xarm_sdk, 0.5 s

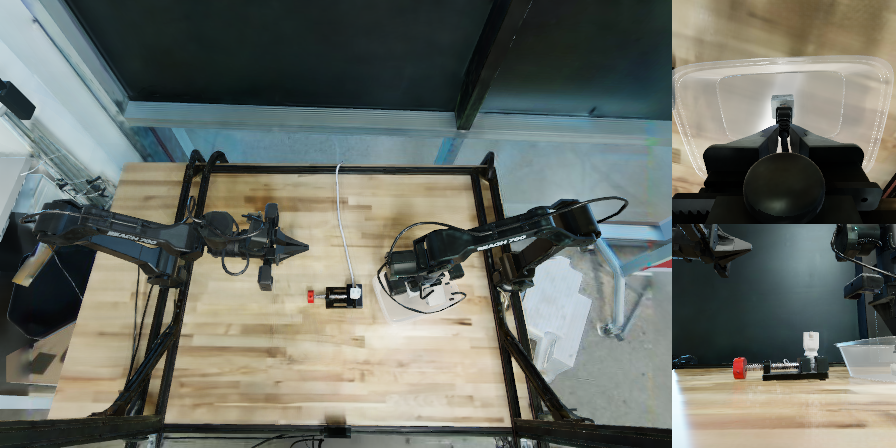R 256 27 82, 0 0 -100, -96 -27 0, 10. Camera 468 315 1034, 0 -43 -90, -100 -1 0
arm.set_servo_cartesian([256.1, 26.7, 82.2, -180.0, 0.1, -74.2])
arm.set_gripper_position(109)

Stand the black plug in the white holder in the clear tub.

arm.set_servo_cartesian([256.7, 26.5, 73.9, -179.8, 0.1, -74.1])
arm.set_gripper_position(0)
